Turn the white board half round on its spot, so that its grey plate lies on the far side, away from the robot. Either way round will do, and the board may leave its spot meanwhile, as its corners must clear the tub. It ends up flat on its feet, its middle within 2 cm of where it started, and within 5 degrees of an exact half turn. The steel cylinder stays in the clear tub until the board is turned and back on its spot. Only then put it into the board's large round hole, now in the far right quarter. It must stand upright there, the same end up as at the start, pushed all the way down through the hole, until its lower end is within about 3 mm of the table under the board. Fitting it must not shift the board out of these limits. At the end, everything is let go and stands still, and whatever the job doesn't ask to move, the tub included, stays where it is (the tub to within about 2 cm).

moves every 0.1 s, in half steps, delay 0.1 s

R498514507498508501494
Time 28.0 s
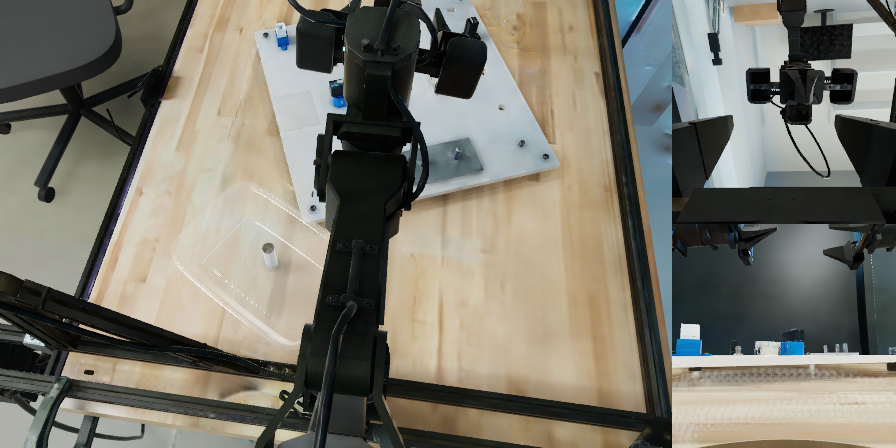C562 R516605374520509598402493520080

R497530514494518502494
R493544522493530503486
R492556524490536502489
R491560527490536502483
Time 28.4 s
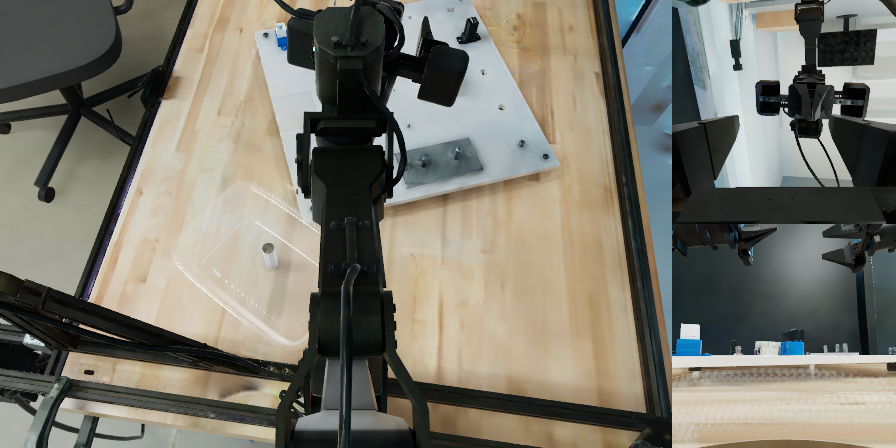C562 R514612377537513592407495538065

R493558526490538502489
R491558527491538504486
R491558527491538504491
R493558526493536505489
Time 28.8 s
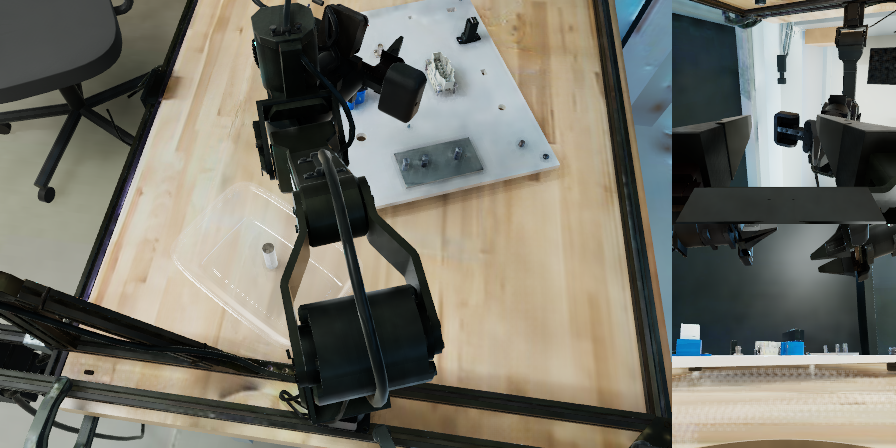C562 R512623382559518579420498560046

R488556526493536505493
R488560526491538505493
R488558526491538505500
R490558525494536507500
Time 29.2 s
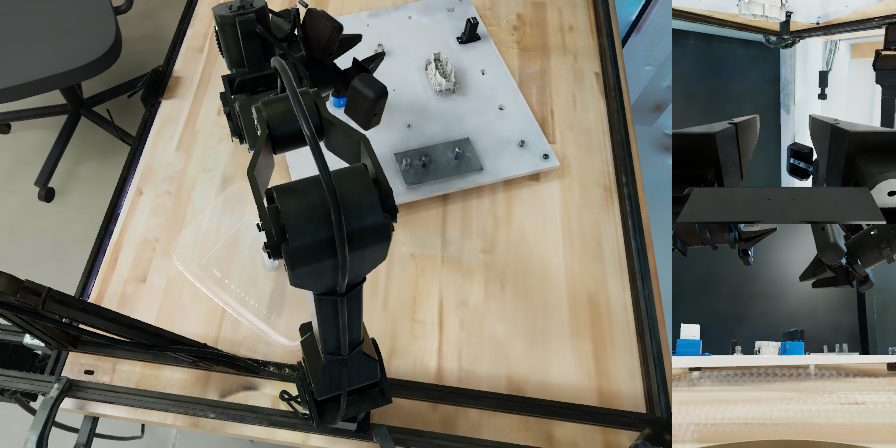C562 R510635388577523560439499579037

R491558523494536507500
R492534514498522505500
R494530513498520505500
R494536517495522504500
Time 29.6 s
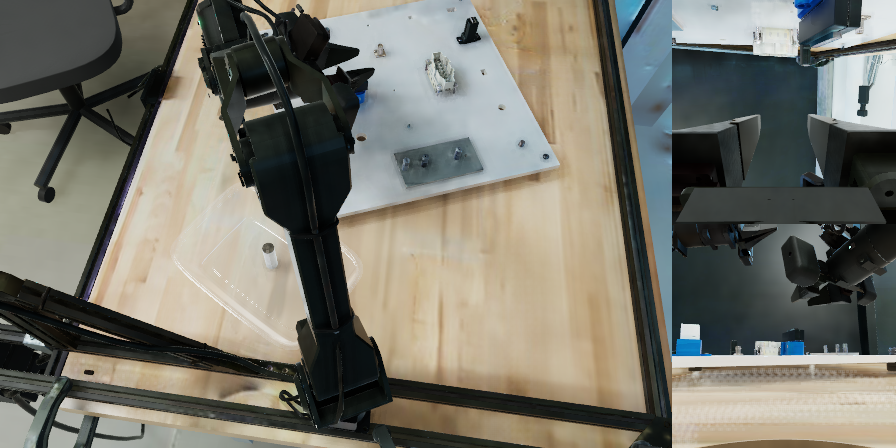C562 R508643392585527545454498589037

R492536514497522503500
R494522507499512503500
R497514508499510503500
R497518508497510503500
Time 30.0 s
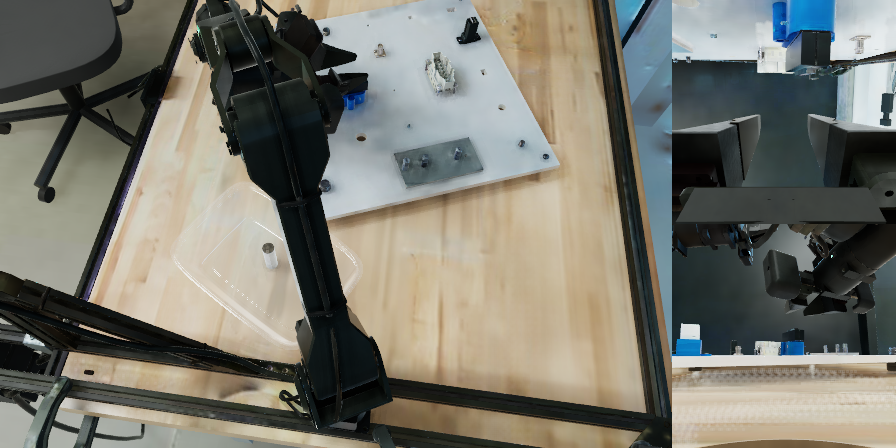C562 R508648394590529534465499594037

R496520506497512503500
R498516505499510503500
R498514505498508501500
R497512503499506503500
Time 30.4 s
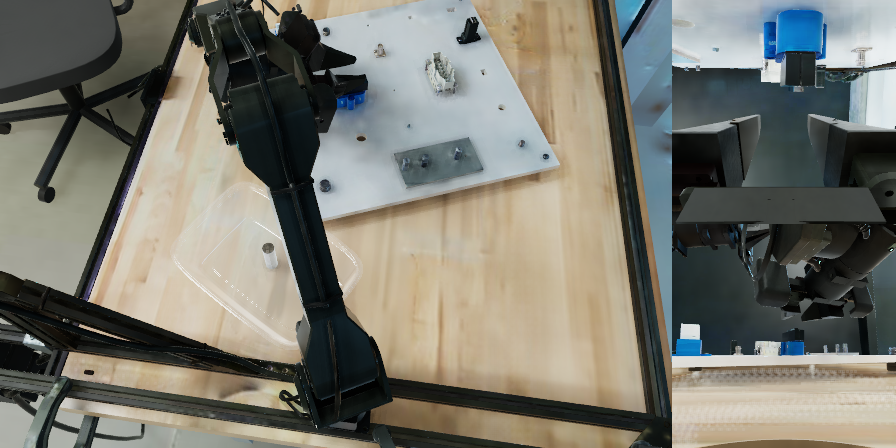C562 R507651395591530527472499596037

R497512503498506501500
R497512503498508501500
R495510504
R500506500
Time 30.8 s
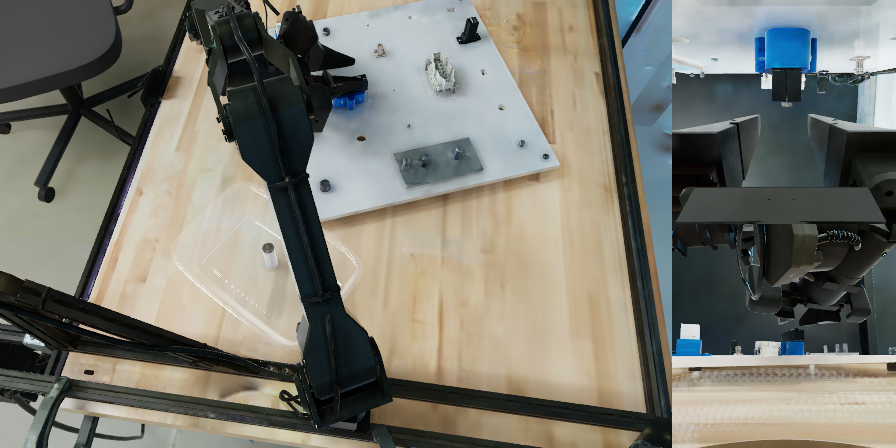C562 R507653395593531522477500597037

hold
R502504499
hold
hold
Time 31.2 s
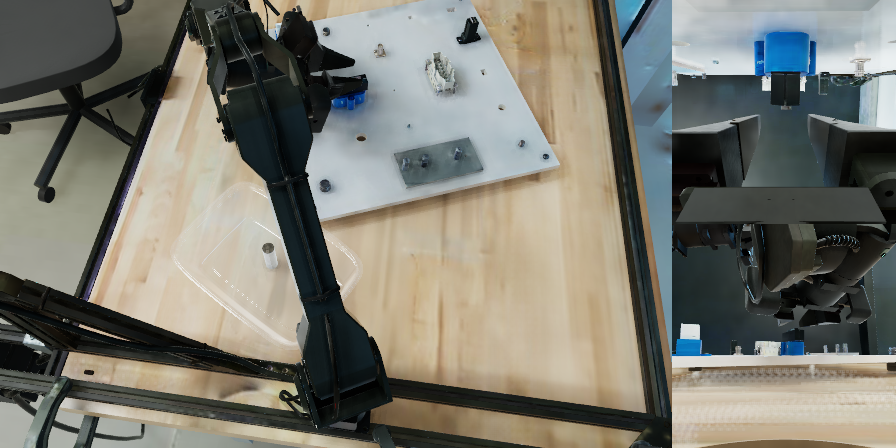C562 R507653396592531522477500597037

R507514502
R512526504
R515532507
R515532507501500502500
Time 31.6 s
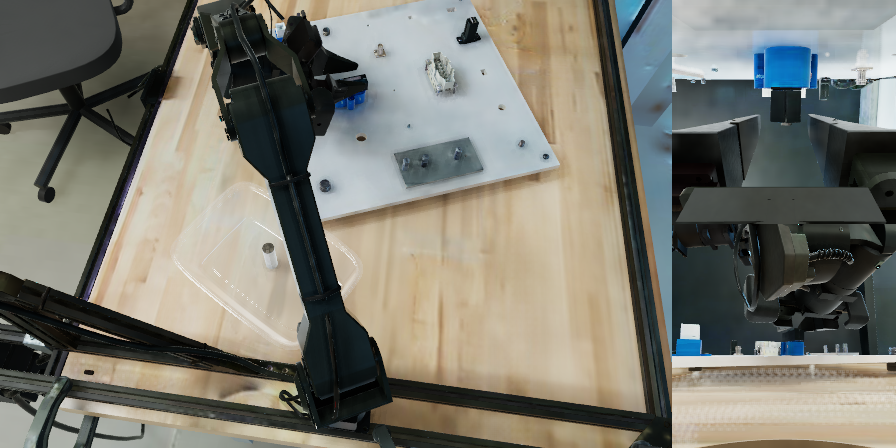C562 R509657396592531522477499597037

R510522503
R507514502
R502506499500500500464
R502504499499500498463
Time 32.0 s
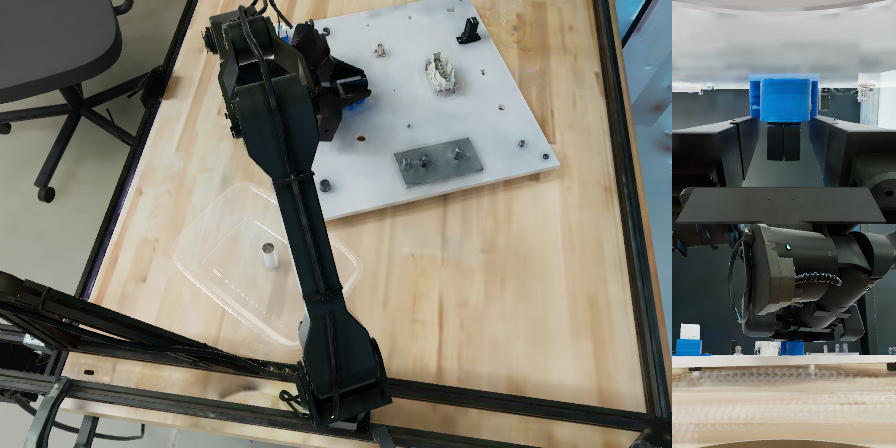C562 R510660397592532522477499597023

R500502500500500500477
R500500500500500500484
R500500500500500500484
R500502500500500500484
R501494502
R501486504504500499490
R501482502
R501480502504500499490
R500480500503492497490
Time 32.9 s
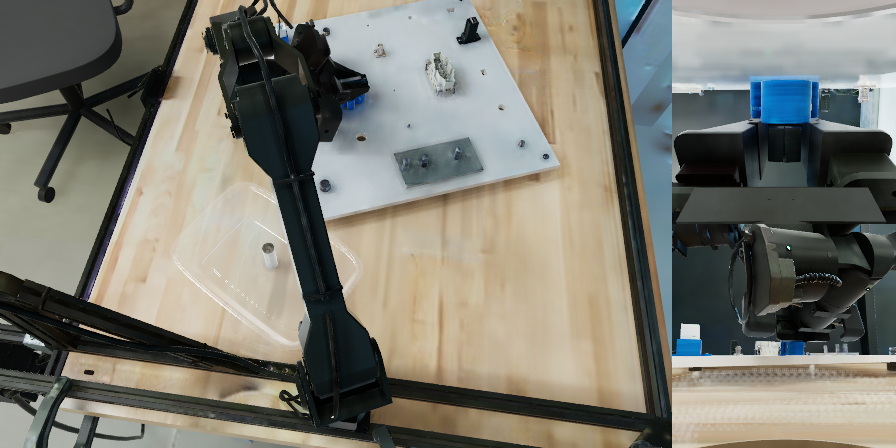C562 R510660397592533522477499597018

R503484501505484496490
R506486498505474496490
R505486496505468496490
R505486492505464496490
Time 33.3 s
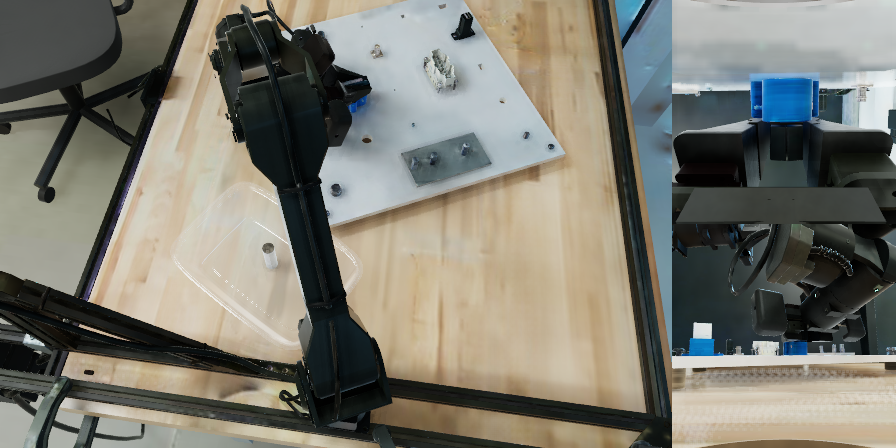C562 R511660396587532537461499592018

R504484494506464498490
R508484493506464498490
R508484493506464498490
R509482495505462496490
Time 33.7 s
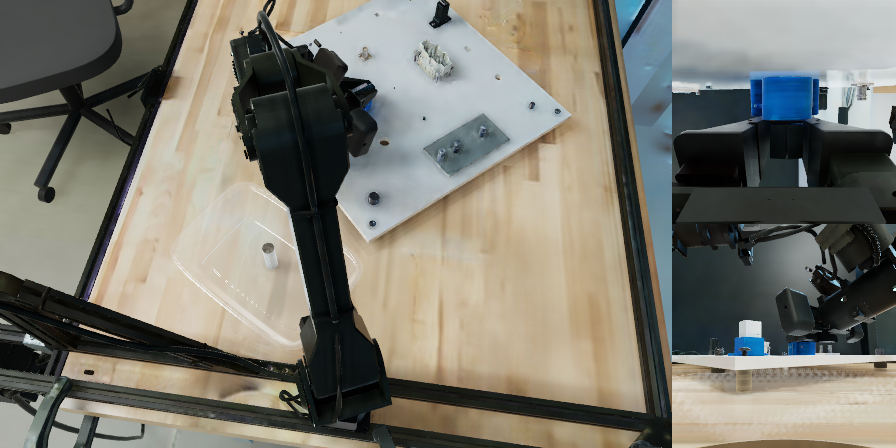C562 R513660393574532559439498579018

R509482496505462496490
R511480496505462496490
R509478496507462497490
R512478498507462497490
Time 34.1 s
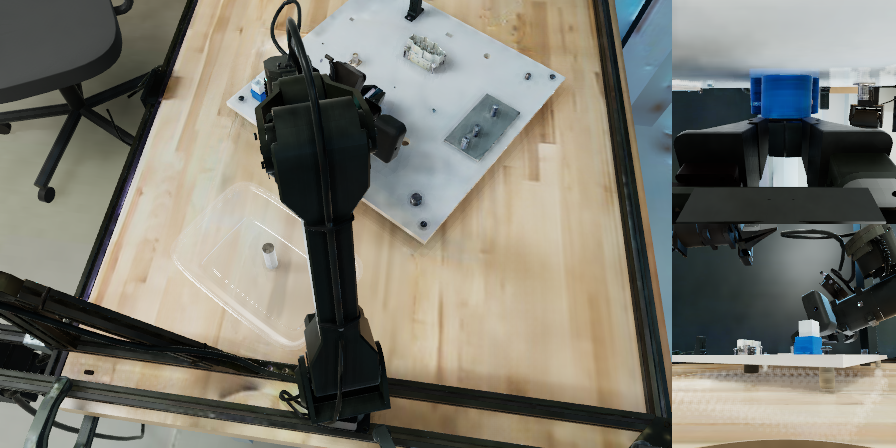C562 R515659391557532576420499560018

R513478499507462495490
R513480499506462493490
R513478499506460493490
R515478499507460495490
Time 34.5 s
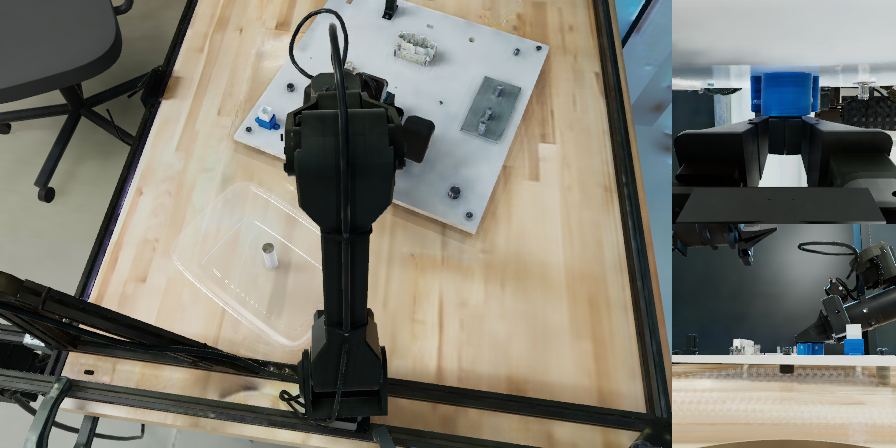C562 R518659389536532588407499538018

R513480499506462493490
R513482499506462493490
R511480502505460492490
R513482501503460492490
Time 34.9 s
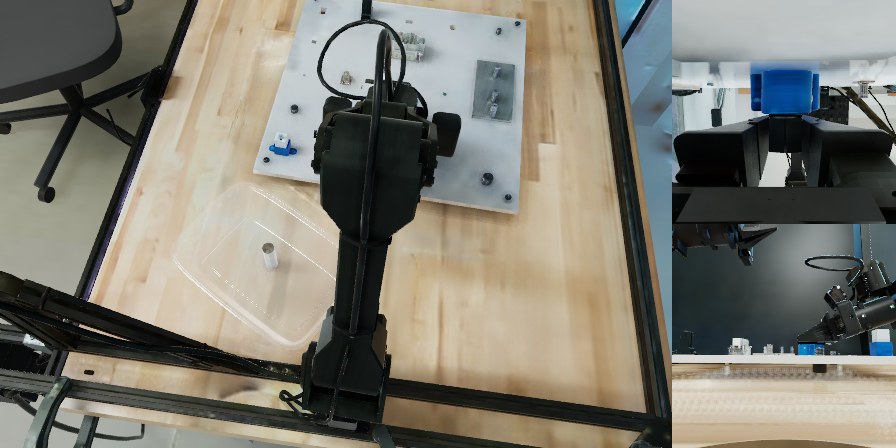C562 R522659388512532594401499513018

R513482501503460492490
R514482503503460492490
R512484504504460494490
R512488504502460495490
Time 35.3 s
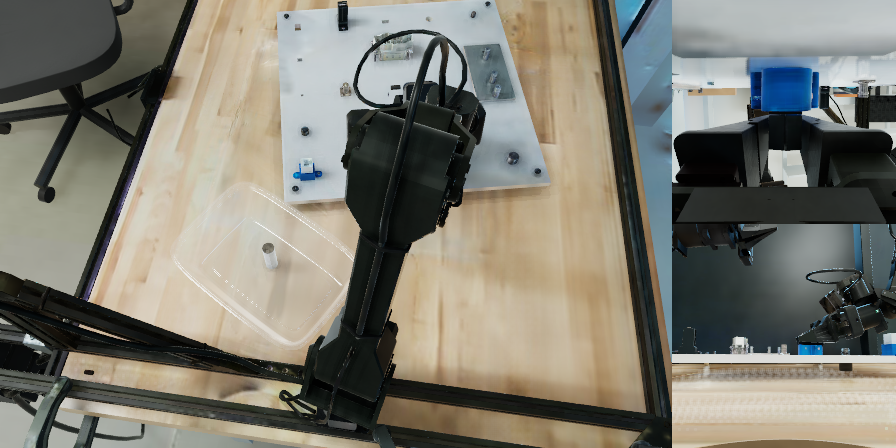C562 R525659388487533594401498487018

R515488505502460495490
R513486506502458495490
R513488506502458495490
R508488505502466495490
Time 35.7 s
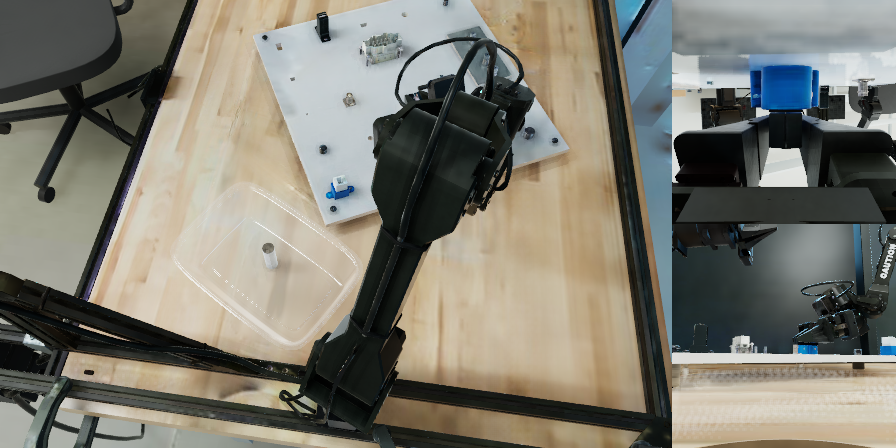C562 R528658388462533587408498461018

R506486504505474496490
R501494502502486499490
R501498502
R498500501500498500490
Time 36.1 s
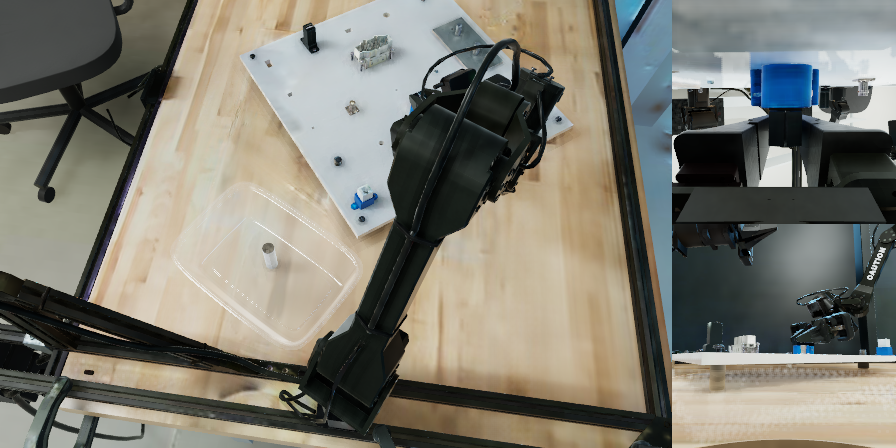C562 R529658389454533582413499451018

R497502499
R496506500500500500490
R496506500500500500490
R495506498
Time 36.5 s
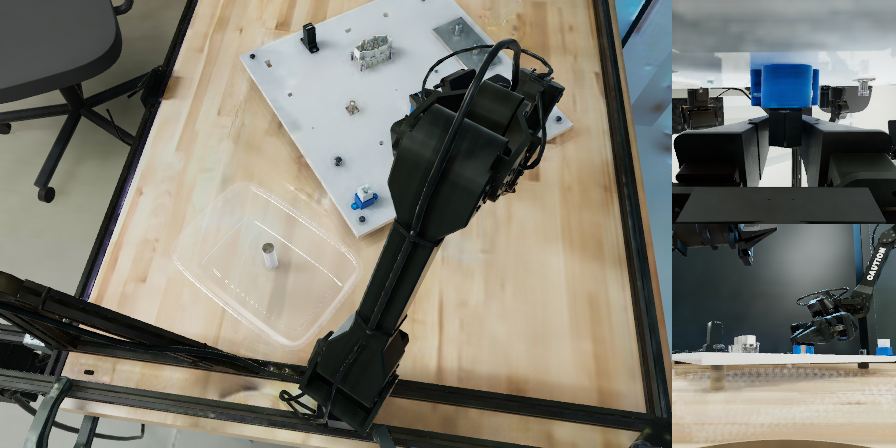C562 R529658389454532583413499451018

R496502500
hold
hold
hold
hold
hold
R496502500
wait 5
R500502500498500501518
R498500501499498503519
R500500500500500500516
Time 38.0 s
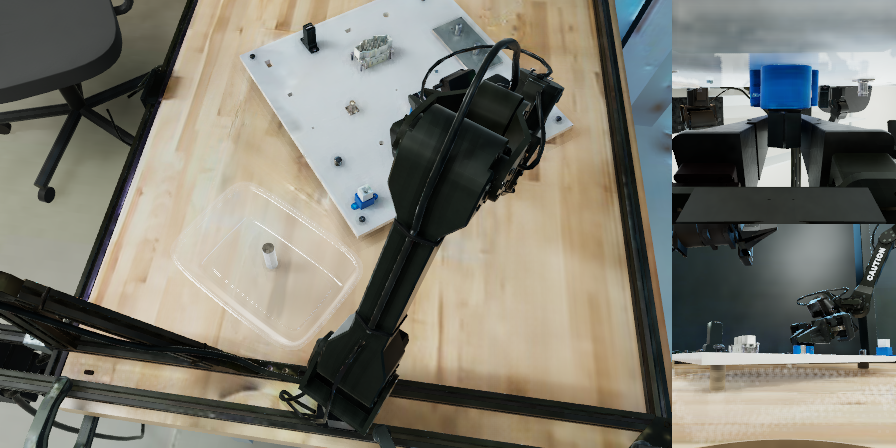C562 R527659389452532581414498449033

R506498500
R504498500
R504498500
R504498500
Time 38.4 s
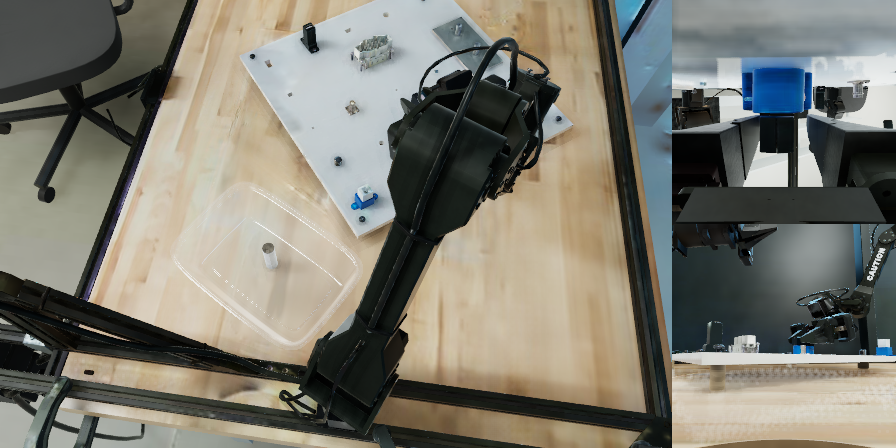C562 R527659389452532582414499450035

R511472489
R517452478
R512454493496518500500
R502472512494532500500
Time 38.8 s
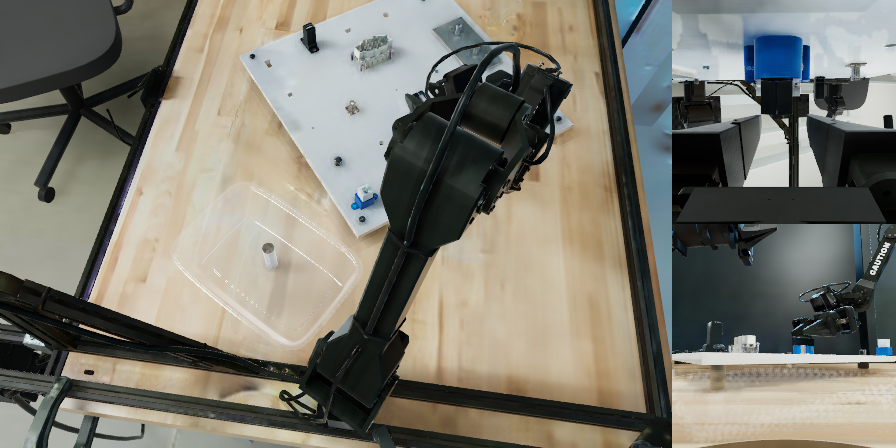C562 R529652386454533583412499452035

R498488524492540501506
R497494527492540501506
R496492529494540500506
R495494527492540501500
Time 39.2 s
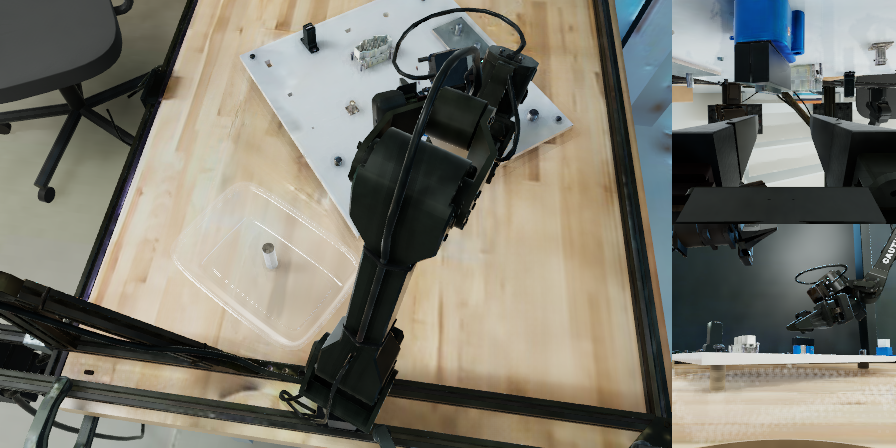C562 R527651392478539589403497477042

R495494527492540501505
R497496527492540501500
R495498527493540503500
R497496527493540503500
